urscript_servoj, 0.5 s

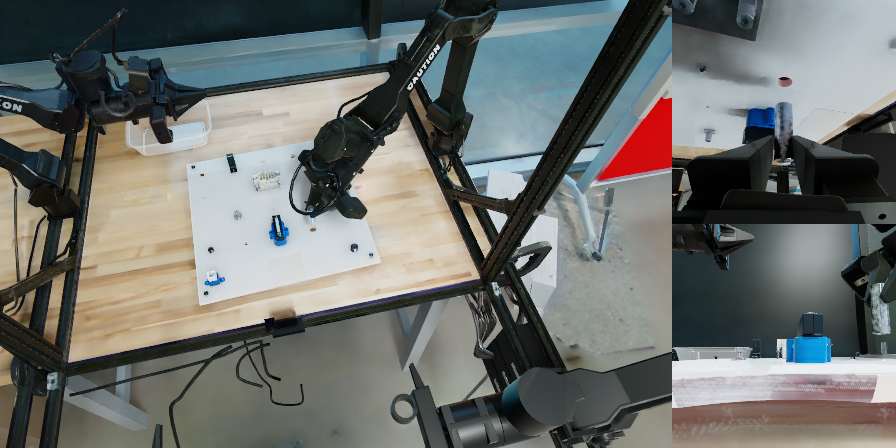R joints 27 92 48 -5 5 6, 367 169 95, 63 22 -74, -33 94 0, 15. Camera 440 708 838, -13 -55 -83, -97 22 0
servoj([0.4686, 1.6027, 0.8342, -0.0802, 0.0862, 0.1002])
rq_move(206)

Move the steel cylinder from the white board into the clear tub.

servoj([0.3402, 1.5225, 0.8557, -0.1711, 0.0366, 0.0405])
rq_move(255)
